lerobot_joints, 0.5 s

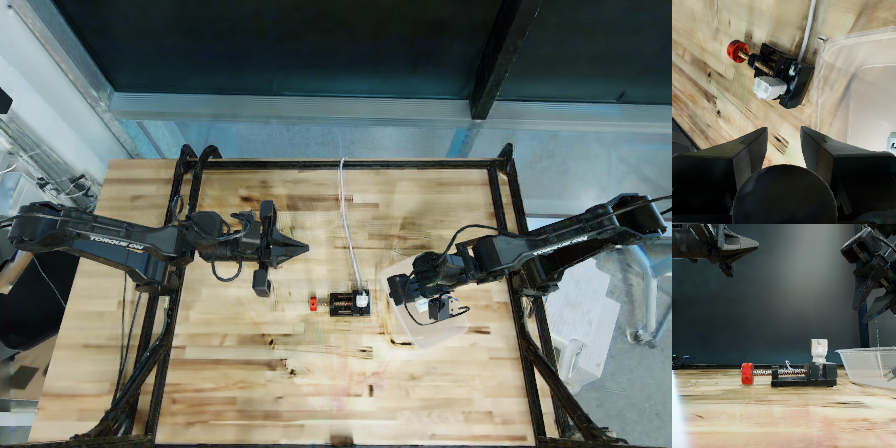R joints 11 75 45 -21 4 -100, 341 53 126, 62 5 -78, -73 -32 -60, 27. Camera 469 304 1018, 1 -43 -90, -100 -1 -1
{"j1.pos": 10.9, "j2.pos": 75.4, "j3.pos": 45.2, "j4.pos": -21.4, "j5.pos": 3.7, "j6.pos": -100.1, "grip.pos": 34}

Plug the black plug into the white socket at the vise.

{"j1.pos": 11.2, "j2.pos": 69.9, "j3.pos": 44.2, "j4.pos": -32.3, "j5.pos": 5.4, "j6.pos": -137.5, "grip.pos": 35}
